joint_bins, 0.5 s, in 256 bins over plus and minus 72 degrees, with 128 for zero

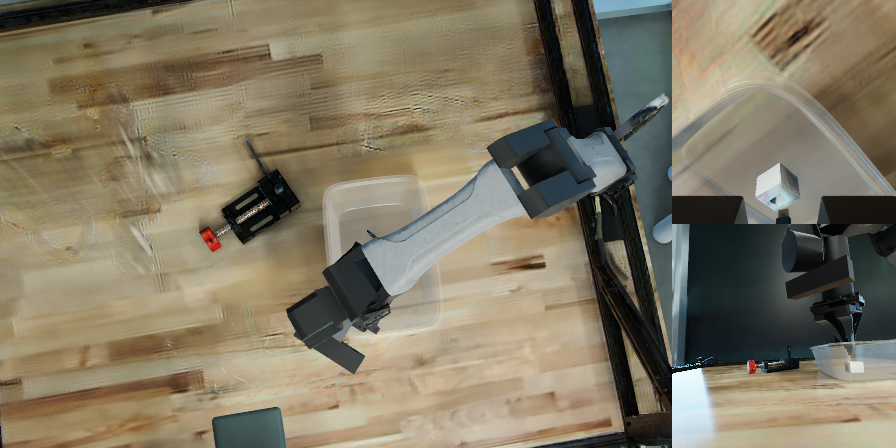R joints 21 120 95 -72 7 -27, 322 80 63, -8 -16 -98, 75 -66 4, 8. Camera 428 317 1558, -3 -19 -98, -99 16 0

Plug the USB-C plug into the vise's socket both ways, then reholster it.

128 129 128 128 128 129 0
